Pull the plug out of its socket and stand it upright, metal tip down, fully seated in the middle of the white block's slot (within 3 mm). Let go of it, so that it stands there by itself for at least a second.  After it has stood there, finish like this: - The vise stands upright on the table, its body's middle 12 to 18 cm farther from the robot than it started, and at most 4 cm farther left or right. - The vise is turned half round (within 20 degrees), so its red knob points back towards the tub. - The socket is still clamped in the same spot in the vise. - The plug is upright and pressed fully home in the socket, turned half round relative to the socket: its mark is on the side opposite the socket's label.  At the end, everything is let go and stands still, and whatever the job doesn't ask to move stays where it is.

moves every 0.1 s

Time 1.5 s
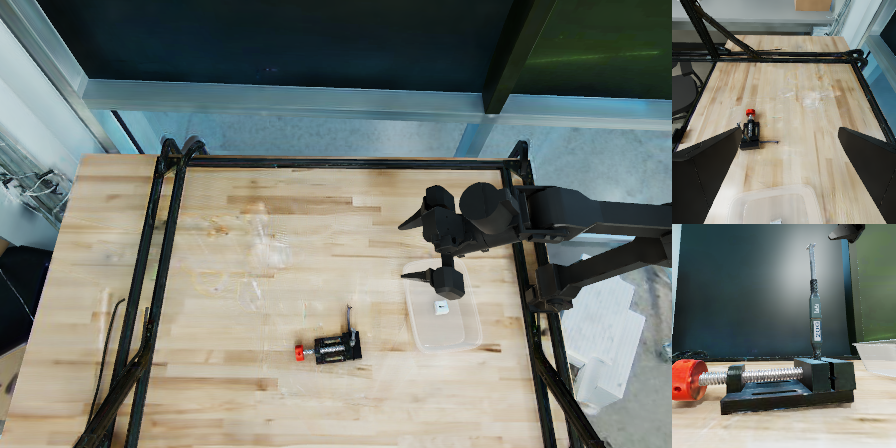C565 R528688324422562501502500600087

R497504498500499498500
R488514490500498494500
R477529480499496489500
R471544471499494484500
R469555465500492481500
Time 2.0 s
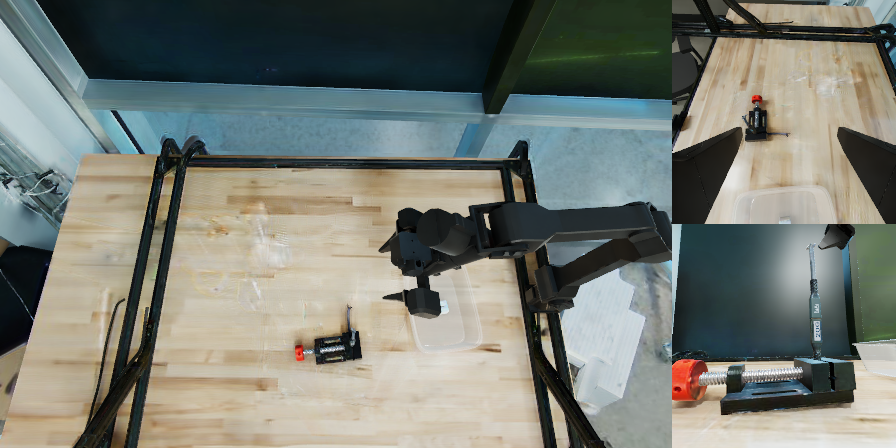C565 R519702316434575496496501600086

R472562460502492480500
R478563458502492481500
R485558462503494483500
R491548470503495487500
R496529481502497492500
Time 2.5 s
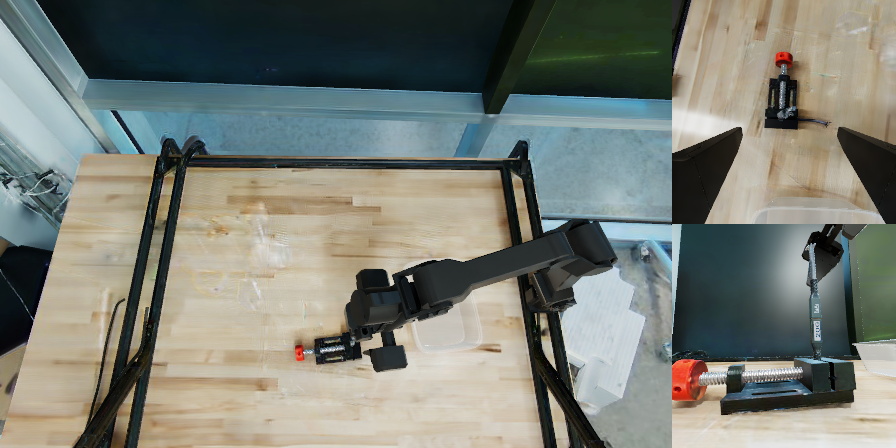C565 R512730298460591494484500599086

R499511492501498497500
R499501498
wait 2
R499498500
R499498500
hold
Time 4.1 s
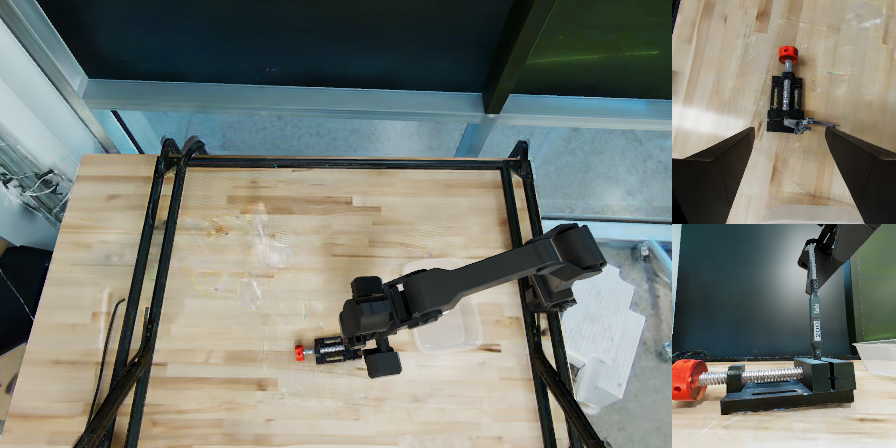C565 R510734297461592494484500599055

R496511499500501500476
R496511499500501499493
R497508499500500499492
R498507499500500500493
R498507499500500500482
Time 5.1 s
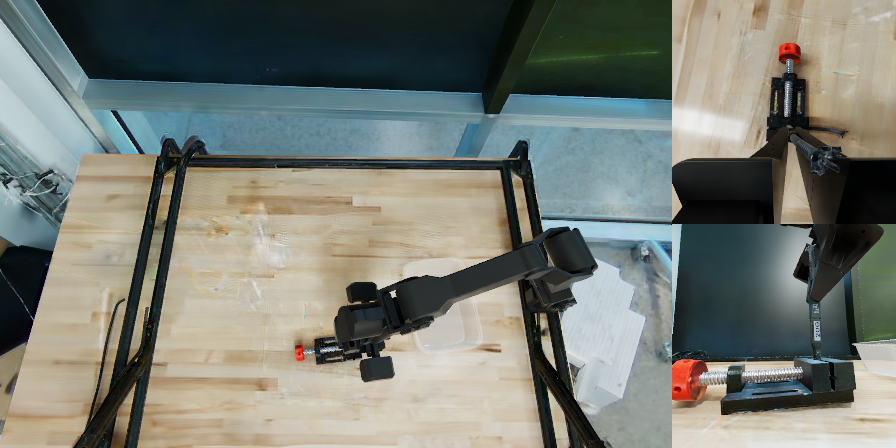C565 R508740296461592494486500599005

hold
hold
hold
R500499500
R499496500
R498494500
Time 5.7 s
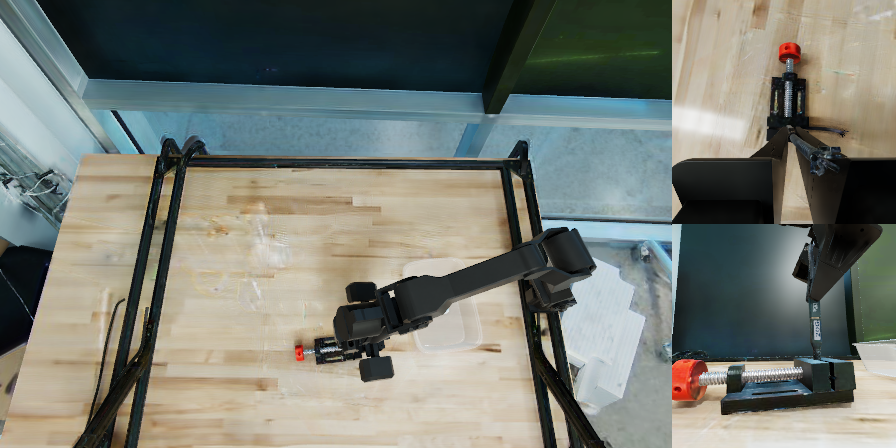C565 R508740296462592494486500599005

R498495500
R498489500
R499485500
R499483500
R500490499
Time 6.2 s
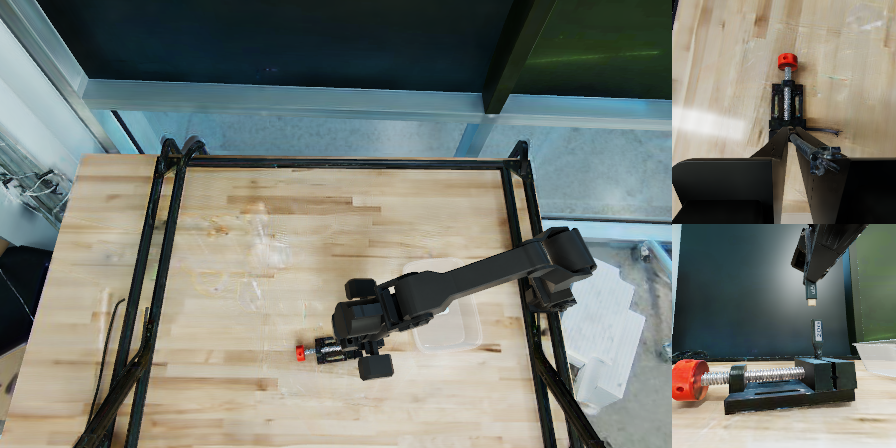C565 R507735296462592494486500599005

R500497500
hold
hold
R502499501
R509498507
R519497513
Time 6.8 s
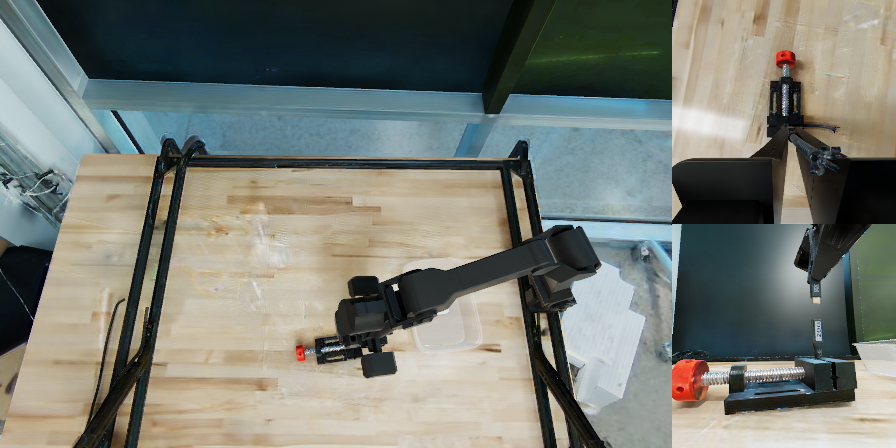C565 R510734298462592495486500599005

R528496519
R537498522
R545500524
R551504526
R554508525
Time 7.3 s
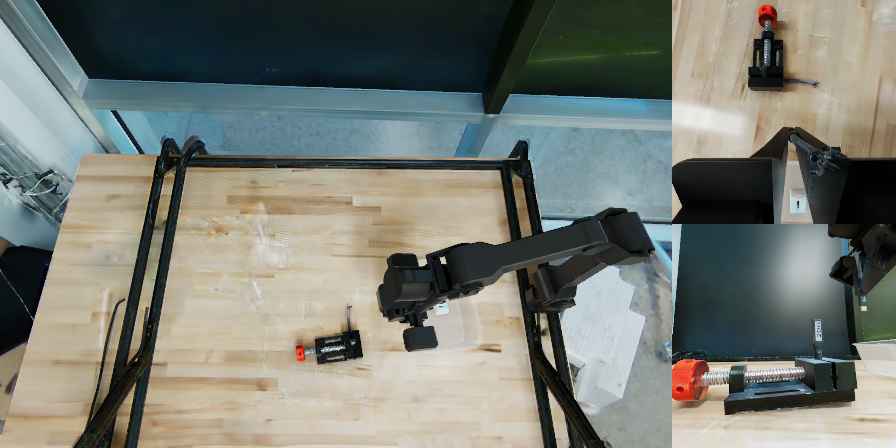C565 R531733310462592494486500599005

R555514523501500500496
R554519520
R552522516
R548525513
R540524510500501500496
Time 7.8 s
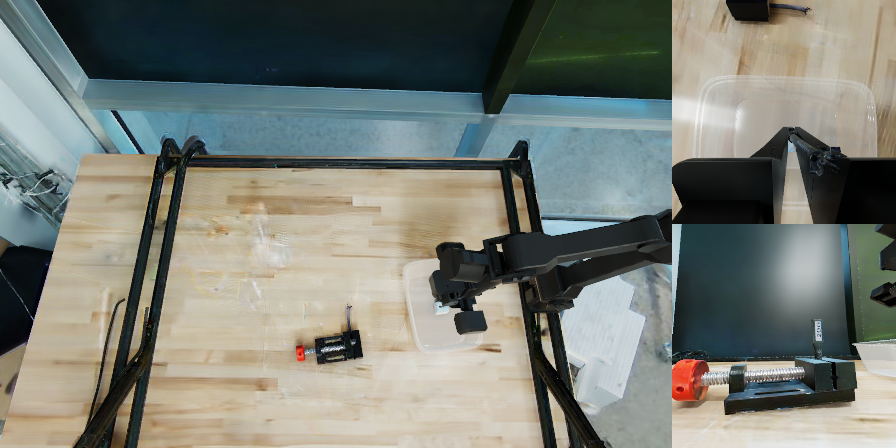C565 R557743318462592495486500599005

R532522507
R524518505
R514511502
R505504501
hold
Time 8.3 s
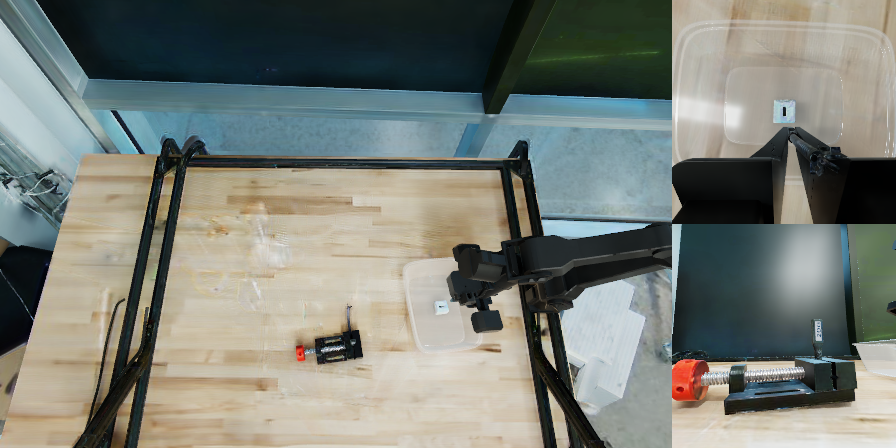C565 R566749320462592495487500599005

hold
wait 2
R498501499
R496501498
R495501498
R495502498
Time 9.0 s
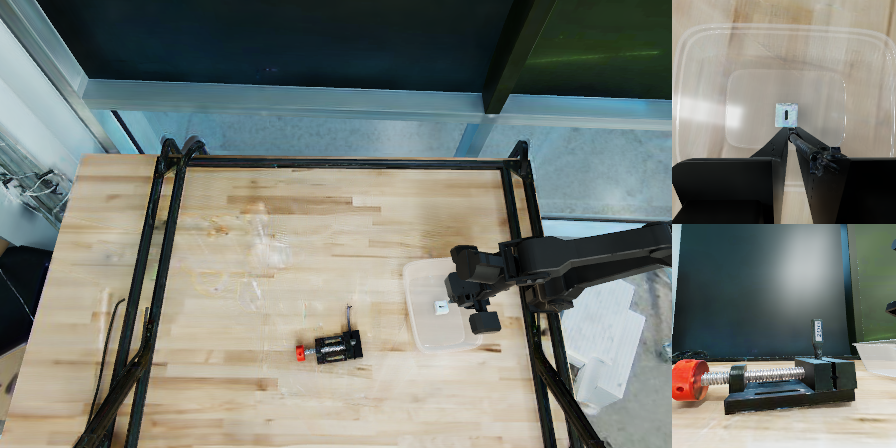C565 R564749319462592495486500599005

R495501499
R495501499500501500496
R496501498
R496502499
R495501499
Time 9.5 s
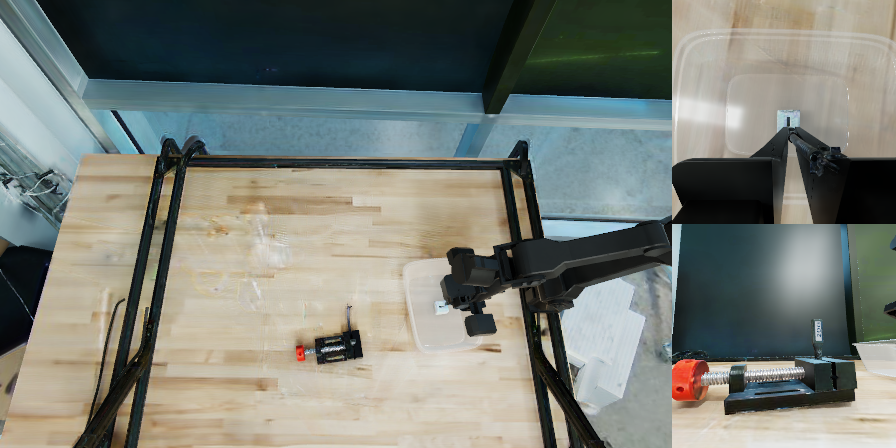C565 R563750318462592495487500599005

R496502499
R495501499500501500496
R495501499
R495501498
R497500499
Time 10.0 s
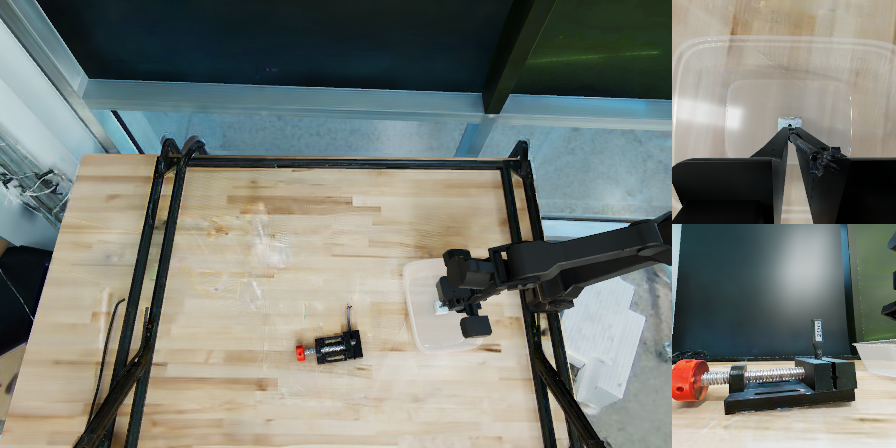C565 R561751318462592495488500599005

hold
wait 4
R500501501
R500502501
R500503501
R500504500
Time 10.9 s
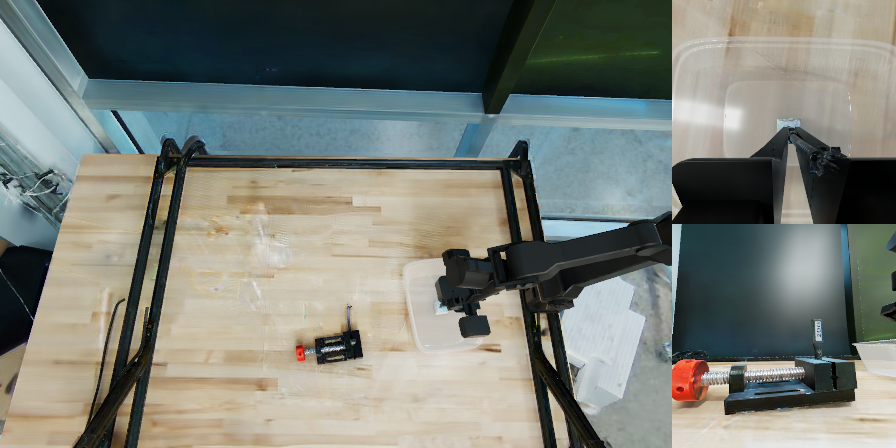C565 R560751318462592495488500599005

R500504500
R501504500
R500504500
R500504500
R501504500
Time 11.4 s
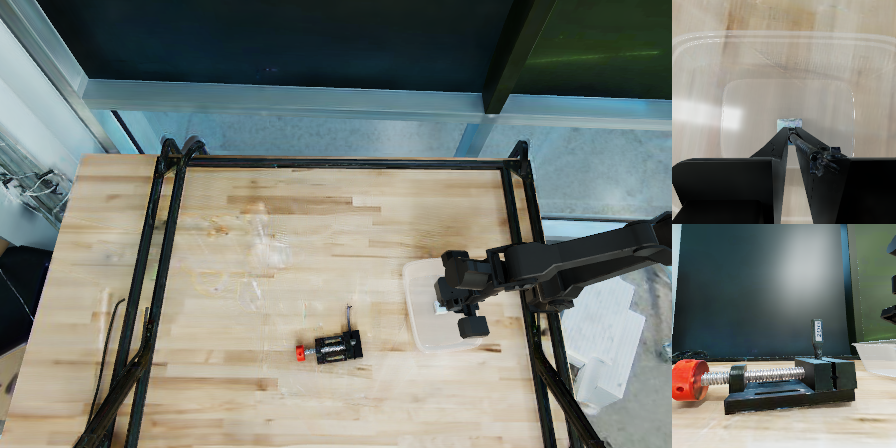C565 R560753318462592495488500599005

R501503499
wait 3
R501502500
hold
hold
R501500500500501500516
R501498501500501500516
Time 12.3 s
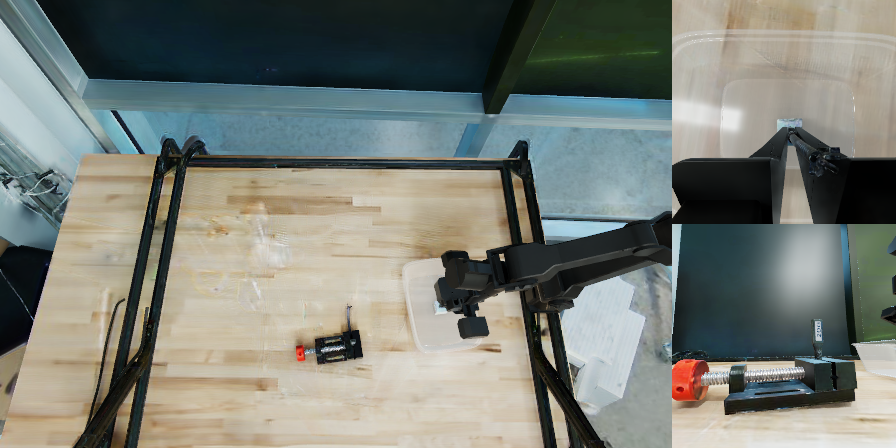C565 R560754318461592496488500599014

R501496501500500499538
R499492500500500500521
R498493499500500501512
R499497500
R498498500
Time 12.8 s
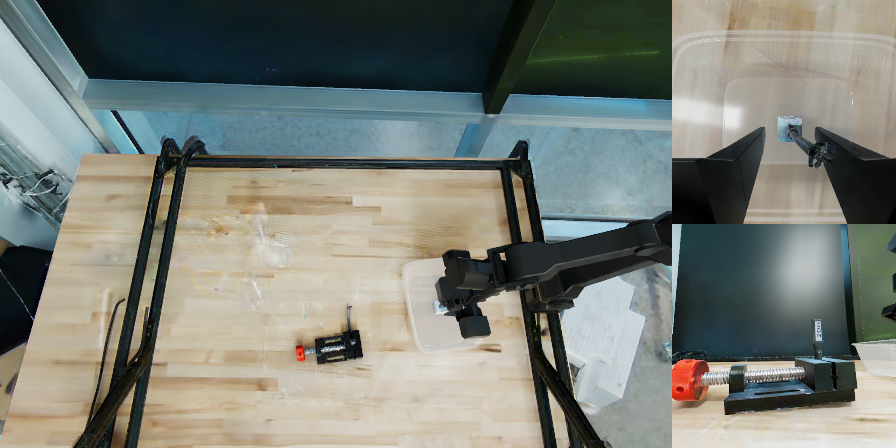C565 R561752318462592496488500599045

hold
R498498500
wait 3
R499494500
R498480500
R498464500
R500453500
R504456500
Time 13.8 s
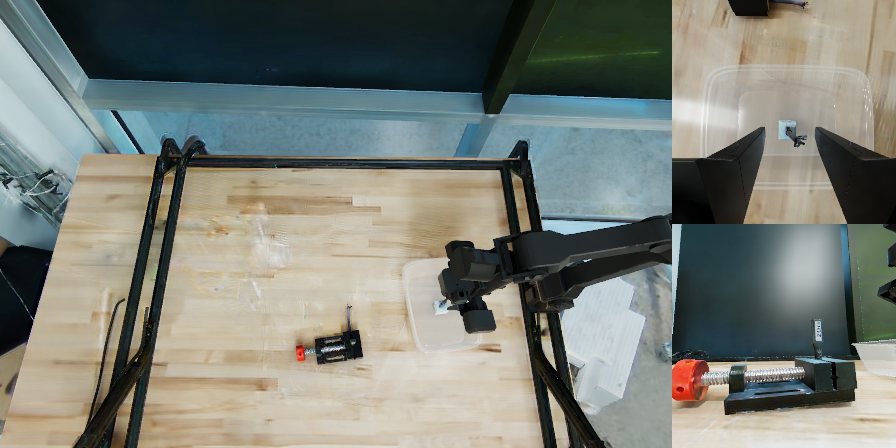C565 R560737318462592496488500599045

R504469500
R502488500
R500498500
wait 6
R499499500
R494495499
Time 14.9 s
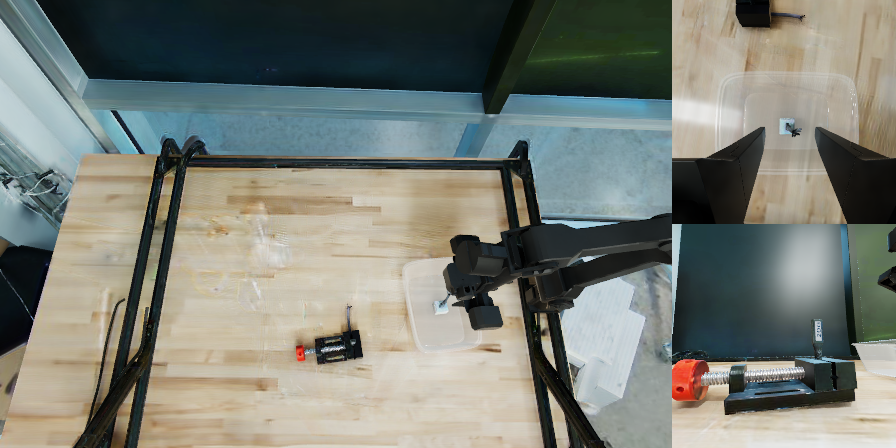C565 R560732318462592496488500599045

R487491498500500499500
R480488496499500498500
R472486495500500497500
R466485493500499497500
R460486491500499497500
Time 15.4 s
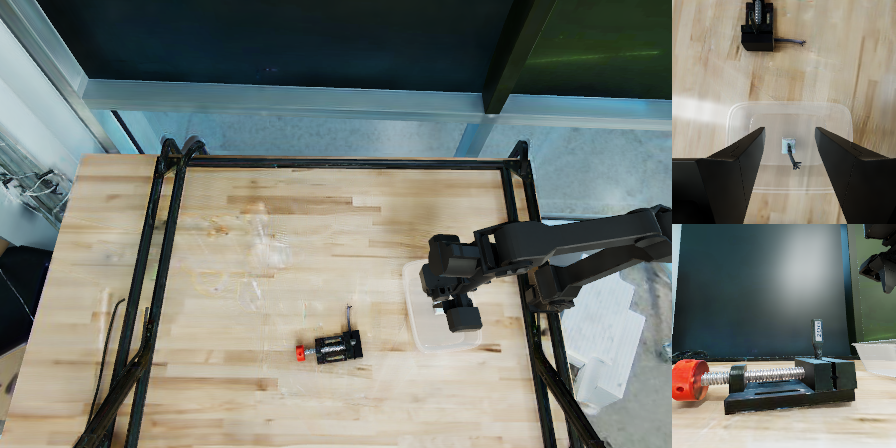C565 R547726315466594495488501599045

R456489490500500496500
R452493487500500496500
R449498485500500496500
R447503484500499496500
R447509484501500496500
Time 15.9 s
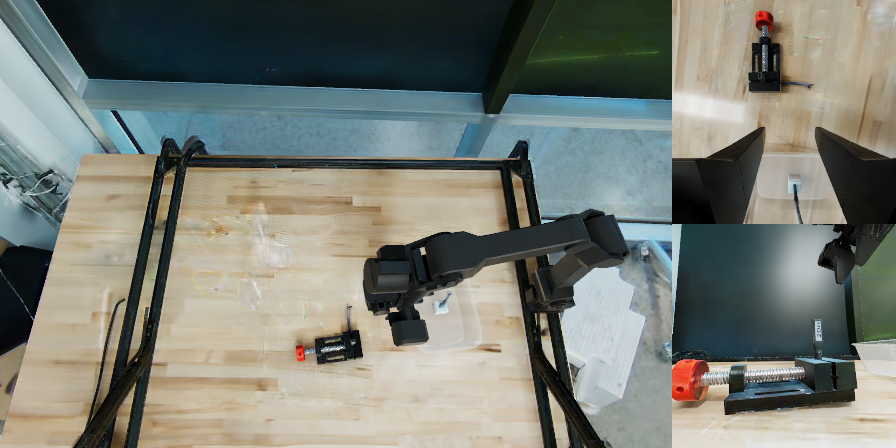C565 R522726309473596495487502599045

R449516482501500496500
R453521481501500496500
R456525481500499496500
R461528482500499496500
R467529482501500497500
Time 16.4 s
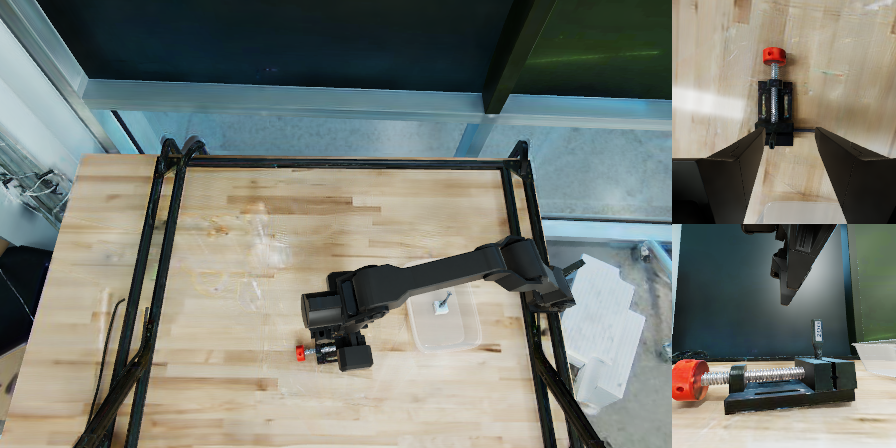C565 R500739300481598496487501599045

R473528485501500497500
R478526486
R483522490501500498500
R489517492
R494511495
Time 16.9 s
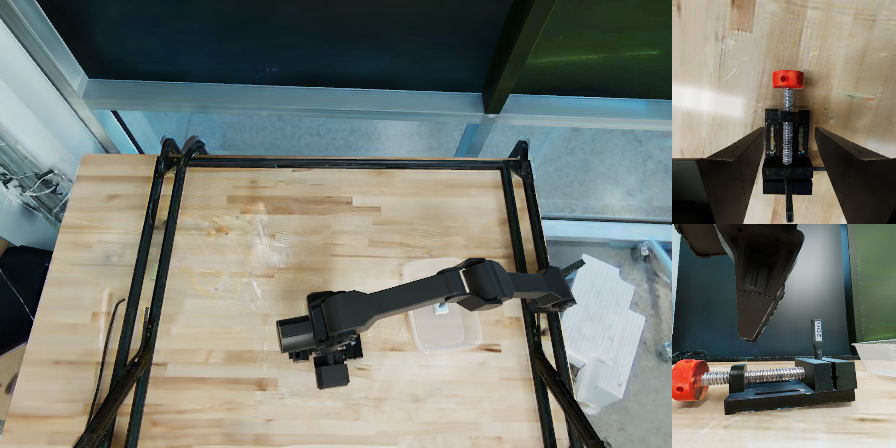C565 R492750295485599498487500599045

R497504498
hold
hold
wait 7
R499506500
R498512500
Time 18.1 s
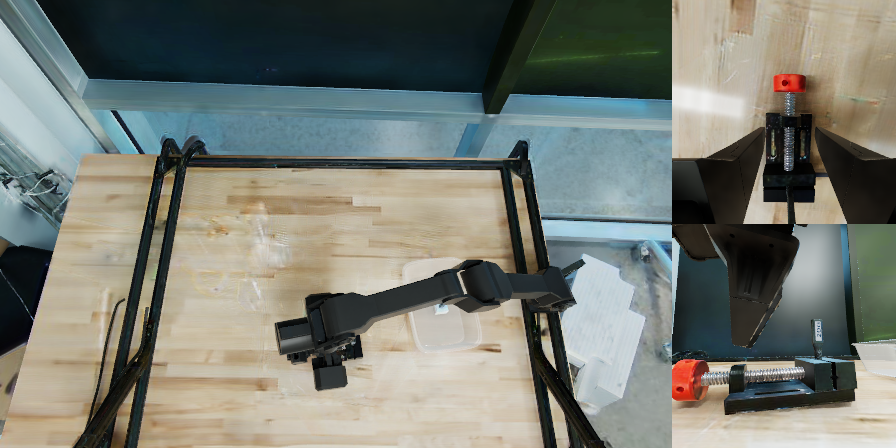C565 R491752294484599498487500599045

R497516500500500498500
R497512500
R498509499500500500495
R499507500500500500495
R500510500
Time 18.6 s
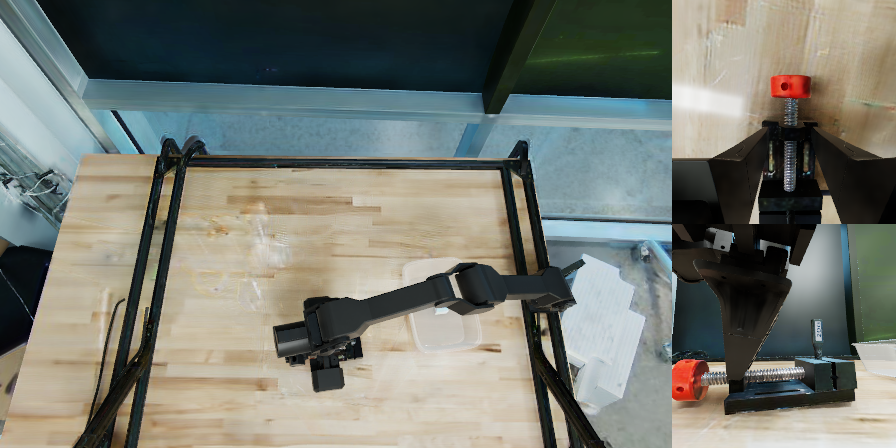C565 R490758294486599498487500599039

R500509500
R500506499500500500460
R500502500500500500460
R500500500500500500476
R500500500500500500481
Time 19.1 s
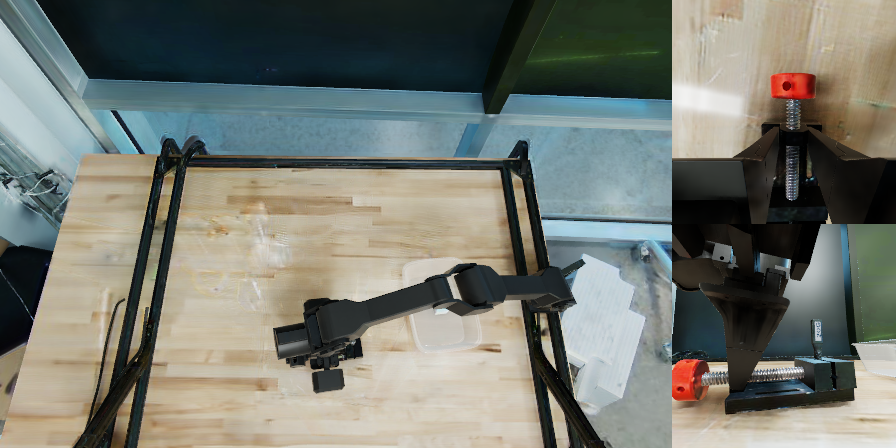C565 R491760294486599498487500599020

R500500500500500500481
R500499501500500501481
R502494500500494500490
R503488500500488500490
R501488500500489501490
R502493500500488501490
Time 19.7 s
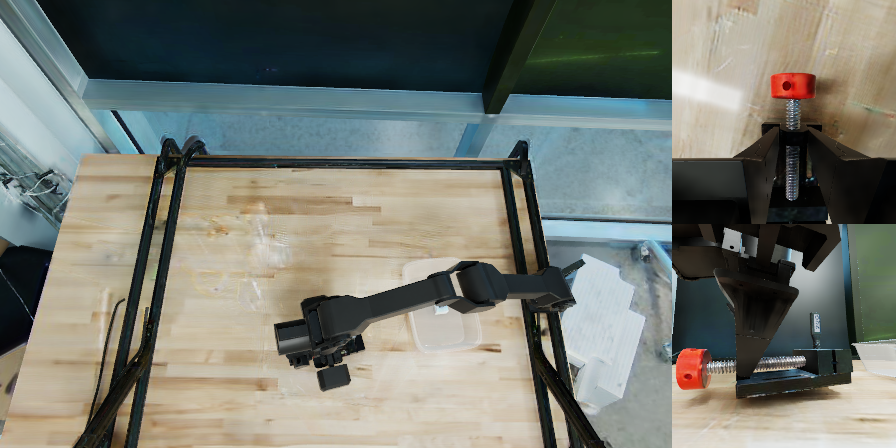C565 R491757295487599496475500597020

R502496501501484501490
R504499501501480500490
R504499502501480500490
R504498501500480501490
R504499501501480501490
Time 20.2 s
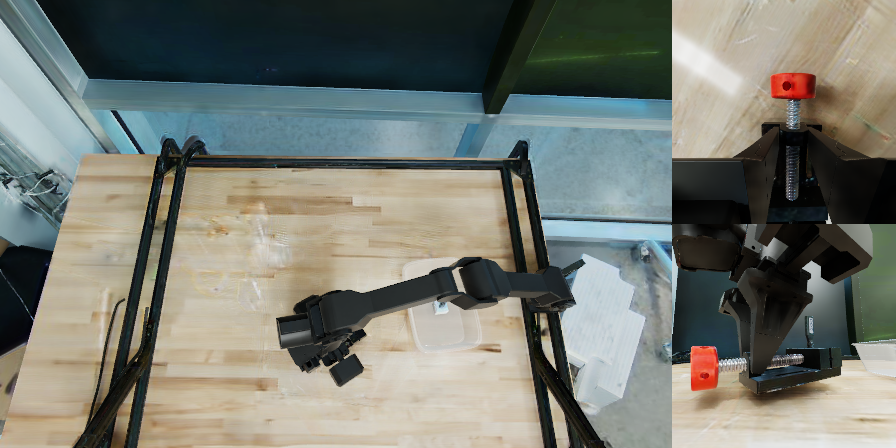C565 R493757295489599492445501584020

R504499500501479501490
R504499501501479501490
R504499501501480501490
R504498501501481501490
R504498501501480500490
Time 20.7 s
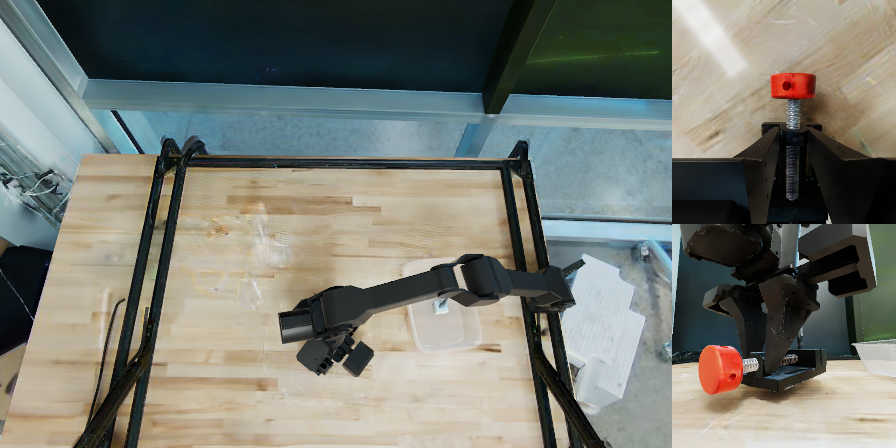C565 R495757296492599489420500560020

R504499500501479500490
R503499500500480501490
R504499501500480501490
R504500501501480500490
R504499501501480500490
